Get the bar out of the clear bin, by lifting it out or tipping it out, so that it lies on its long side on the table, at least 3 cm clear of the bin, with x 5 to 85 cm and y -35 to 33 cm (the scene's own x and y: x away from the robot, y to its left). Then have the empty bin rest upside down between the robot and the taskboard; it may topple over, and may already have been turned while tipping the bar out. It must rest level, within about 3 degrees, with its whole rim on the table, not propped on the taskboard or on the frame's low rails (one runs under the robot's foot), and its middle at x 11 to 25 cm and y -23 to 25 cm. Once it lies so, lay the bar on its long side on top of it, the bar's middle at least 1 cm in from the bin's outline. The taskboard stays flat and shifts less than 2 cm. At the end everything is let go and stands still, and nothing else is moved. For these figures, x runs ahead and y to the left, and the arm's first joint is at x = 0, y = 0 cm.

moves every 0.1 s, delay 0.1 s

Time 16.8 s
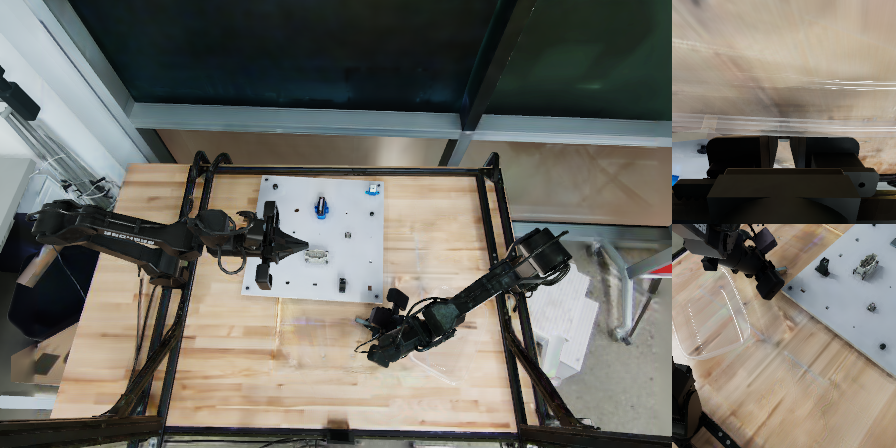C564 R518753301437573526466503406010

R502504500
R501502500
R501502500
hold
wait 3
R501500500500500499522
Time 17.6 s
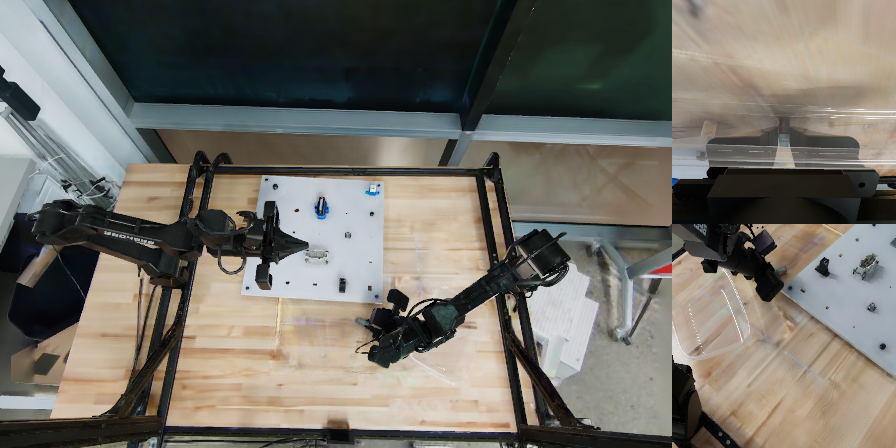C564 R518754301437573526466503406010

R501501501500500499522
R499499500500500500515
R499499499
hold
hold
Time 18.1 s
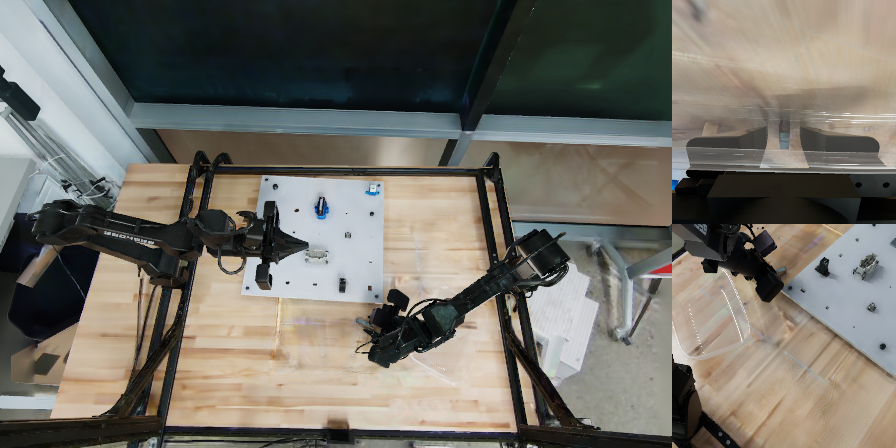C564 R518754301438574526466504406031

hold
R503483499
R506466498
R505457497500500501505
R504458500500500500505
R501456500
R501457500
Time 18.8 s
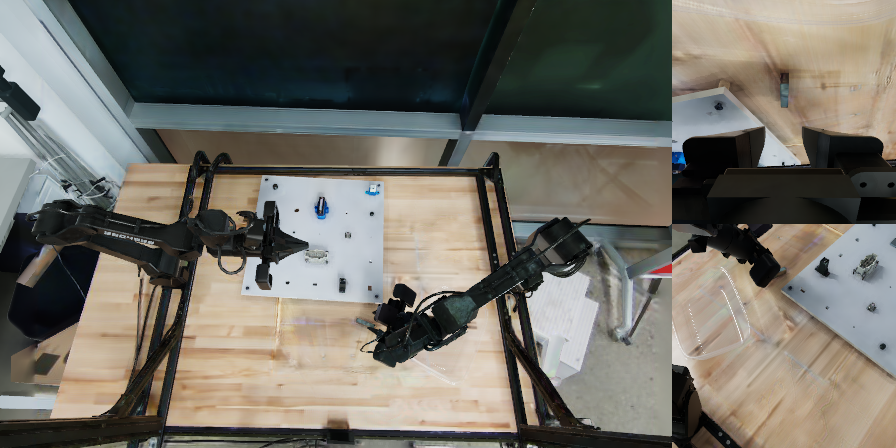C564 R520737300438574526466504406035

R500474499
R500492500
hold
hold
R501501501499501499500
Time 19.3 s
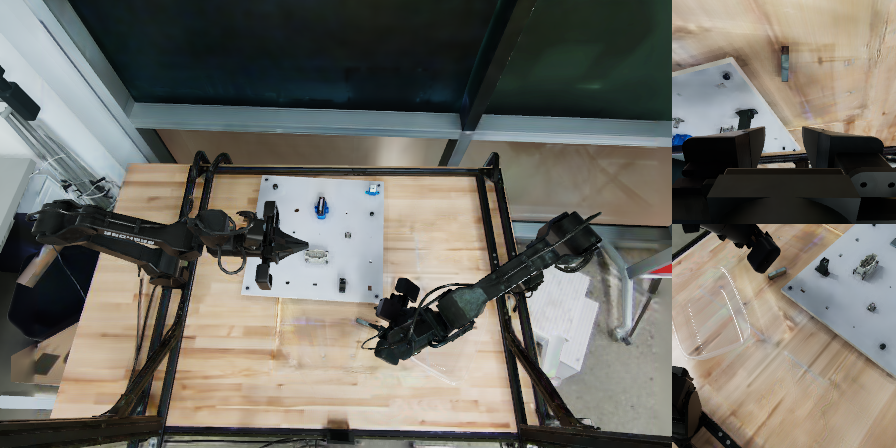C564 R520728300438574526466504406036

R503505507497503497500
R506509515494506493500
R512514523490509489500
R517516528487513487500
R523517531484517485500
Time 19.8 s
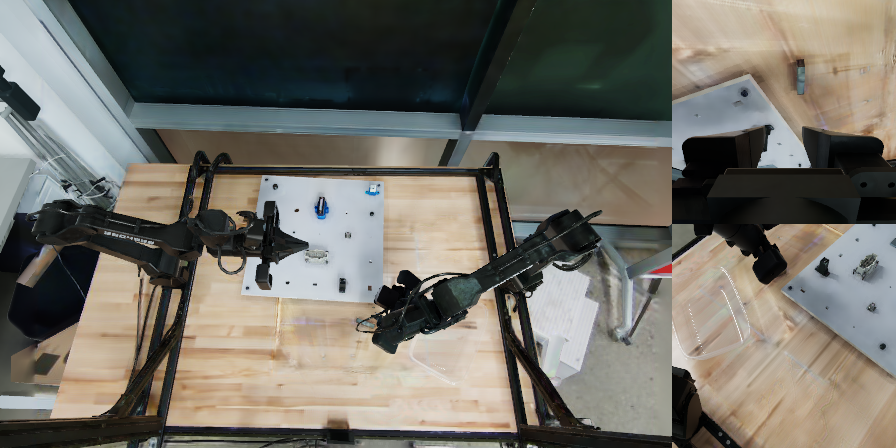C564 R523732307449583524456499410036

R528517532480520483500
R534515530477524481500
R539512526475527480500
R542506520474530480500
R542500514472532481500
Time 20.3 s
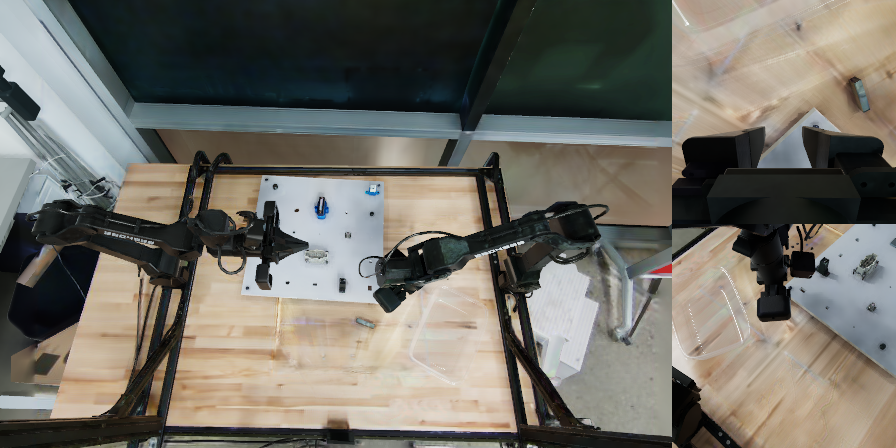C564 R539739321484599504422489438036

R541494508471534481500
R536488504471535482500
R531482500471535484500
R525478497472535485500
R518475496474533487500
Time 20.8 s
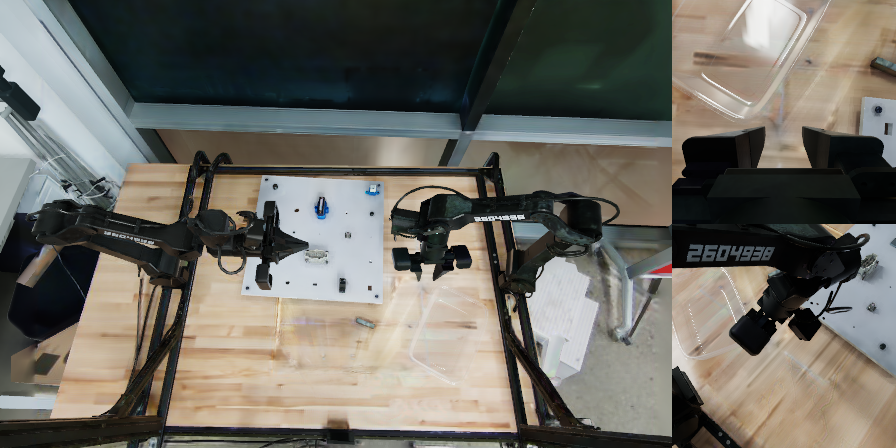C564 R556733324502591459400501498036

R512475497476530489500
R508477498479526490500
R505480499482521492500
R503484499487516495500
R501490500493509497500
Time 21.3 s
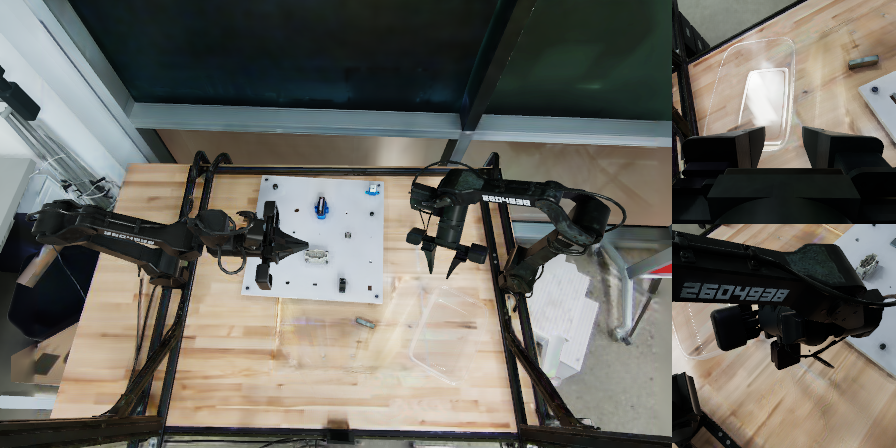C564 R561722324490572431411524538036

R501496499497504499500
hold
hold
hold
hold
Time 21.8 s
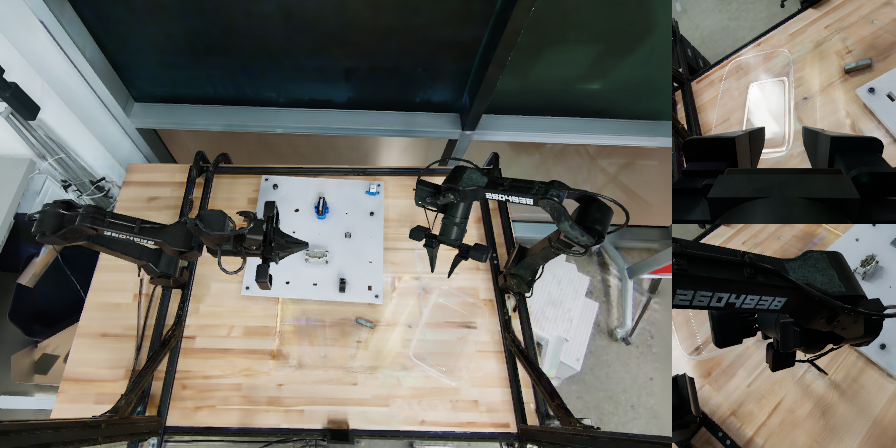C564 R561720323487569429414527542036

R499512495
R497523490
R496529487
R496529486
R497528486
R496528486
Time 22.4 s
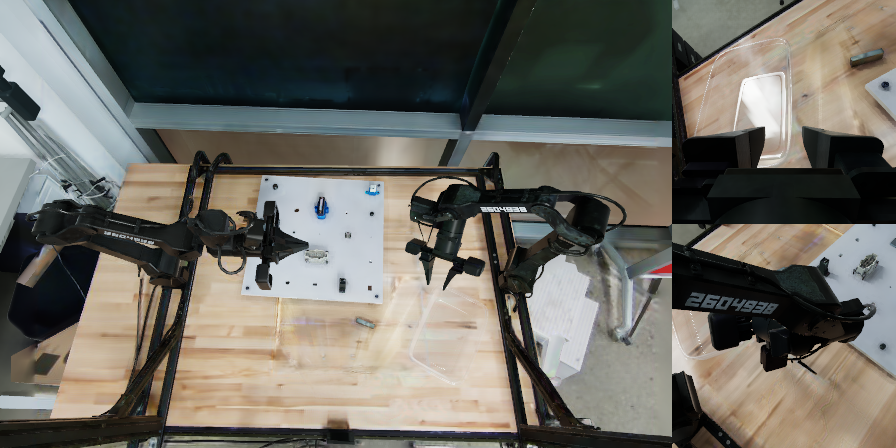C564 R560730319487569429414527542036

R496526487
R497524488
R498518491
R498515493
R499508496500500500464
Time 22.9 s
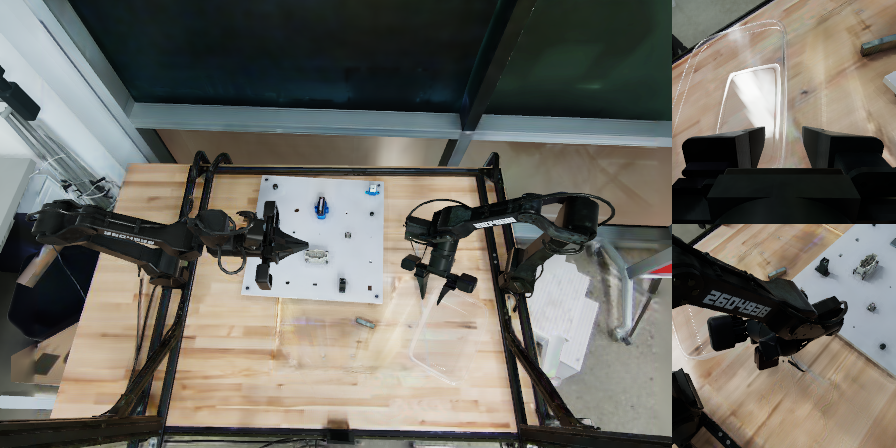C564 R559743312487569429414527543036

R500502498500500500464
R499500501500500500477
R500500500499500500494
R500500501500500500494
R500501500500500500494
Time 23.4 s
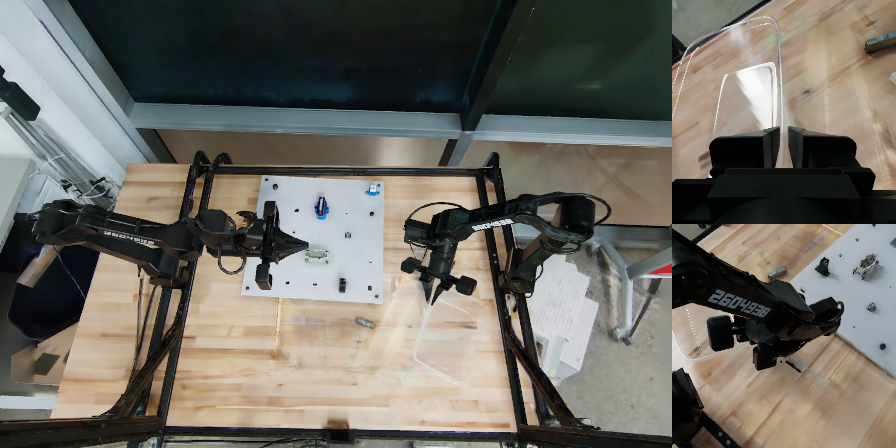C564 R559744311487569428414528543007

R498483507508499499494
R497464514516499498494
R496455518520498498494
R497457517519499497494
R496464518520498498494
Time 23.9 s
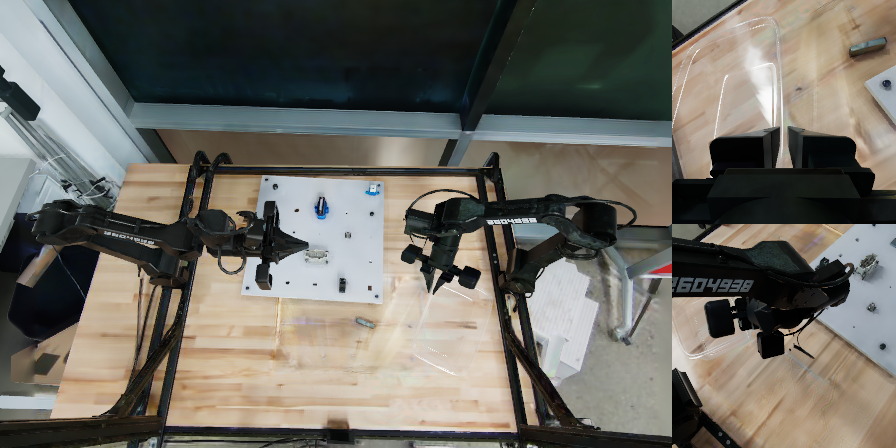C564 R557731317491582444414521546006

R497470518520498498495
R498483510511499499494
R499494503503500500494
hold
hold
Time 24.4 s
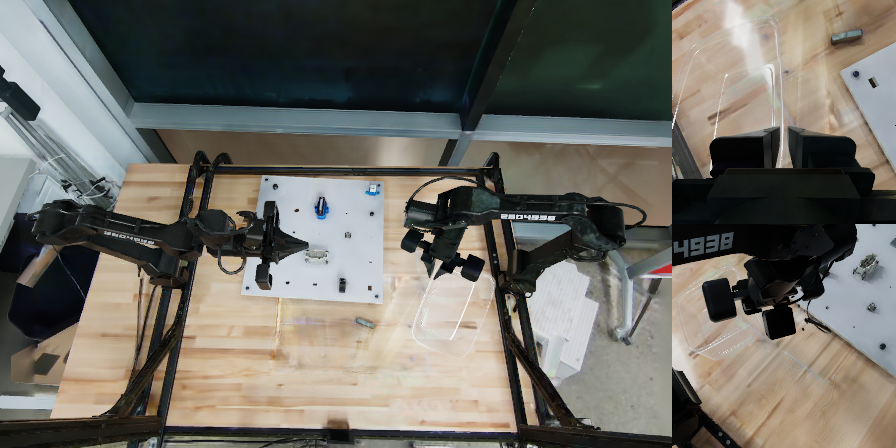C564 R556722322493592462413513547006

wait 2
R498491507508499499494
R497483514516499498494
R496481518520498498494
R497484518520499497494
R496486518520498497494
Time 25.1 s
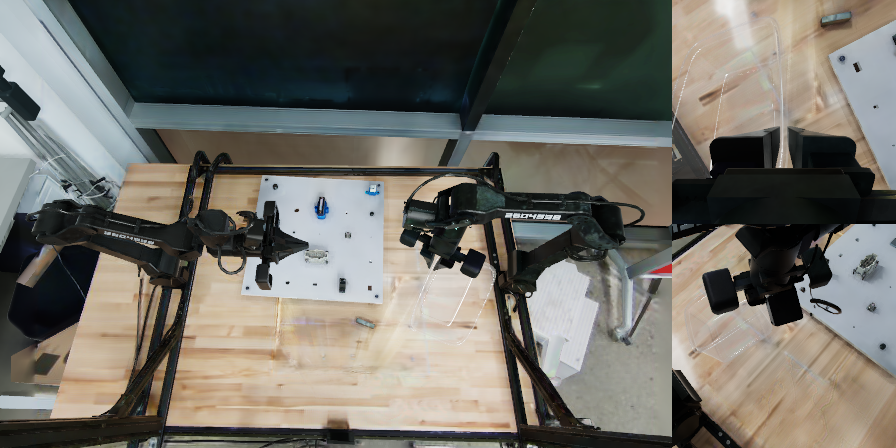C564 R555716327496598481412506547006

R496487519520498498494
R496490519520499498494
R497491518519499497494
R496493518520499497495
R496495518520498497495
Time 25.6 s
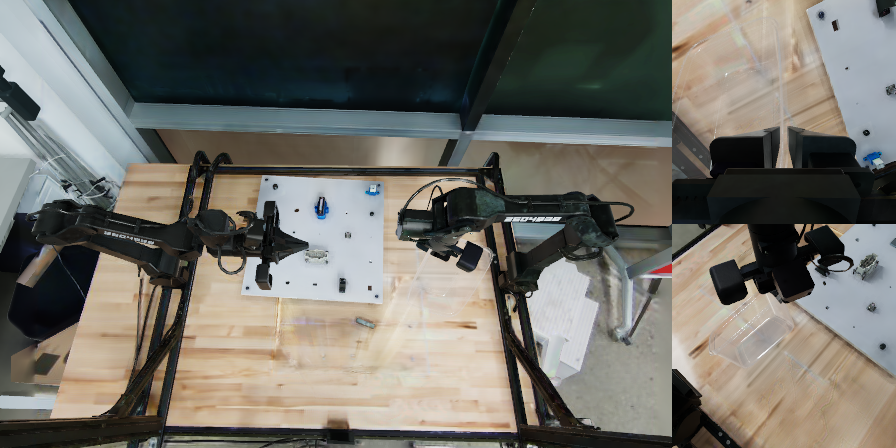C564 R553711336501599515410494544006

R496493518520498498495
R497491519520498498495
R496491518520498498494
R496492518520498497495
R496495517519498497494
